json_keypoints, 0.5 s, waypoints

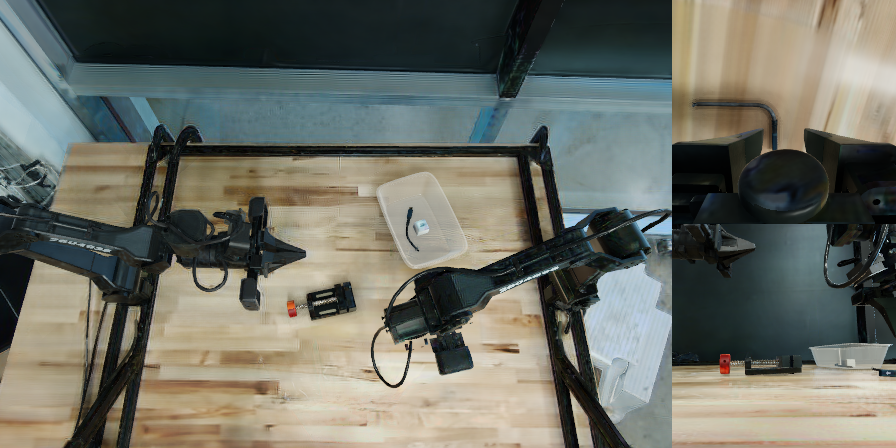R 276 85 75, -10 -2 -100, -21 98 0, 36. Camera 467 297 1029, 1 -42 -91, -100 -2 -1
{"arm": {"points": [287.3, 86.8, 194.7, 281.6, 57.4, 75.2, 269.7, 112.0, 75.4]}}

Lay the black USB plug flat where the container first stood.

{"arm": {"points": [197.8, 88.7, 235.0, 231.5, 62.2, 118.2, 217.4, 126.8, 118.1]}}
